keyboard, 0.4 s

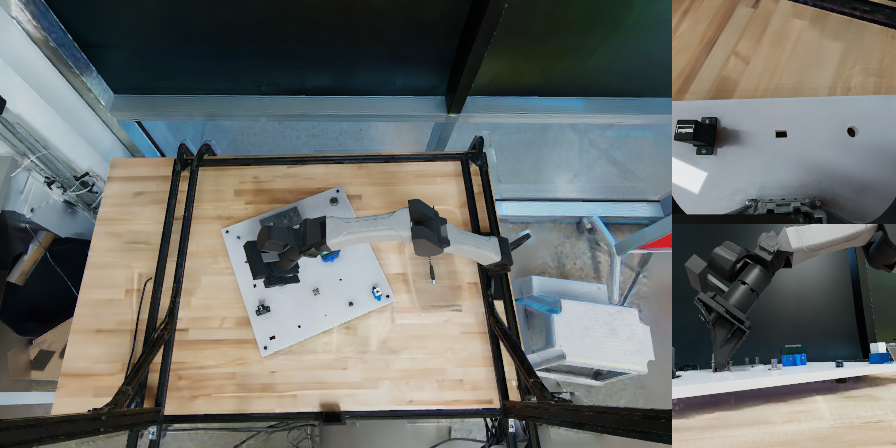R -161 1033 291, -57 80 -22, -36 0 93, 60. Camera 1078, -1 92 39, 100 1 0

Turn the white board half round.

> f3 w5 e6 x39
